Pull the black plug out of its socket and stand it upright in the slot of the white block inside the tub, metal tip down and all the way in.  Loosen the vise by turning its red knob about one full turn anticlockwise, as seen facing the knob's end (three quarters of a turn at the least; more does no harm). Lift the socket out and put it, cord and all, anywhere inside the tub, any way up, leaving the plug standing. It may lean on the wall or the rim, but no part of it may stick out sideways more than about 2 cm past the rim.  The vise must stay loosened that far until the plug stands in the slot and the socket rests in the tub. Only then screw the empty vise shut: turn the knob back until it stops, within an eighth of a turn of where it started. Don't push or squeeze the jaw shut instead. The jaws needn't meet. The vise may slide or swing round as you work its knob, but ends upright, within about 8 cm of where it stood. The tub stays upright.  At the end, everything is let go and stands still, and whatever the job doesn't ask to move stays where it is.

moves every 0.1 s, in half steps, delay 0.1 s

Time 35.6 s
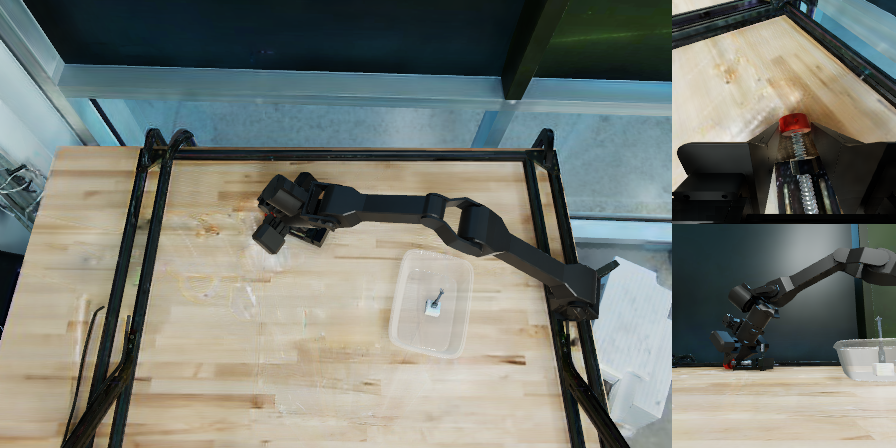C564 R463754387442573536556505583034

R502500500468498521500
R500502498469498519500
R500500498471498520500
R500500498471500520500
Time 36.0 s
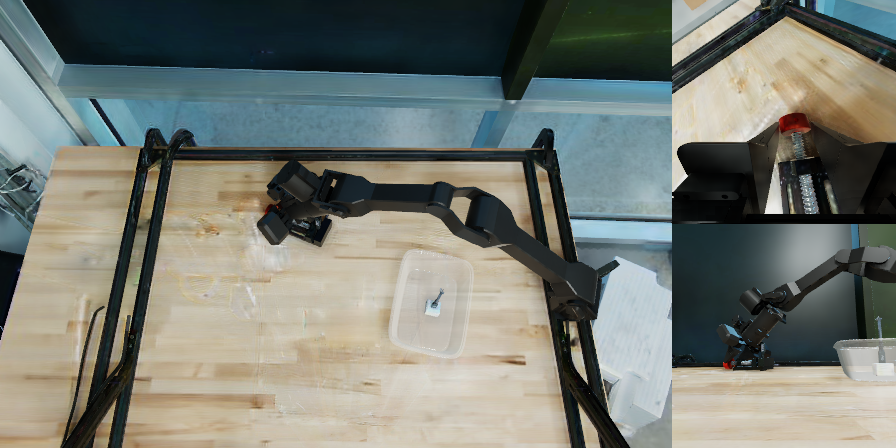C564 R463754386432570522554528579034

R500500500483500512514
R500502498495500503509
R507494497500500500505
R515488495500500500494
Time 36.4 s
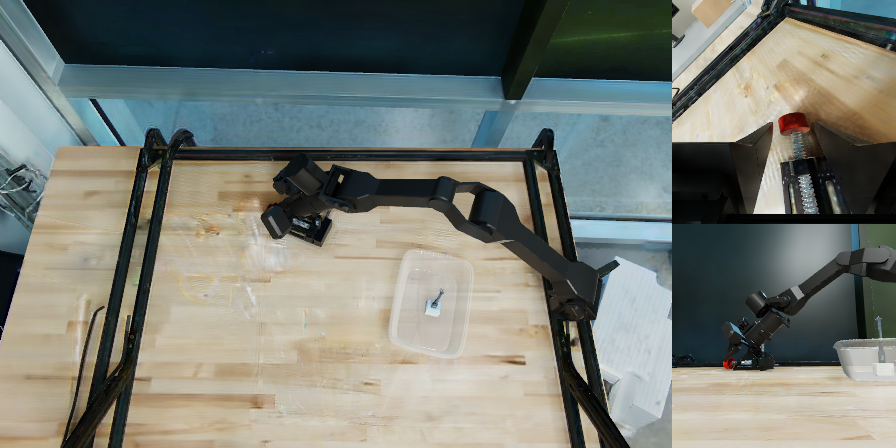C564 R463754386428567515552539576043

R529456490500500500505
R540430487
R527450492
R509482496
